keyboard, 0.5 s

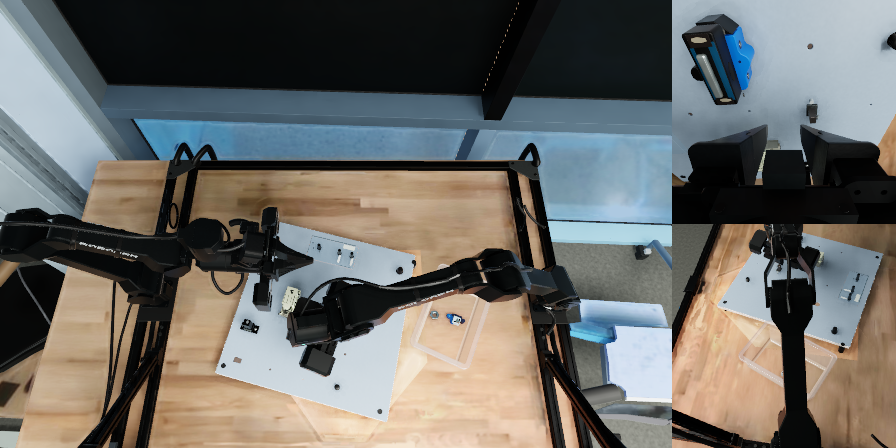R -40 967 213, -31 94 12, -34 1 -94, 32. Camera 1046, -1 90 43, 100 1 0

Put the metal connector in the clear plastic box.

> a12 f13 s31 x1
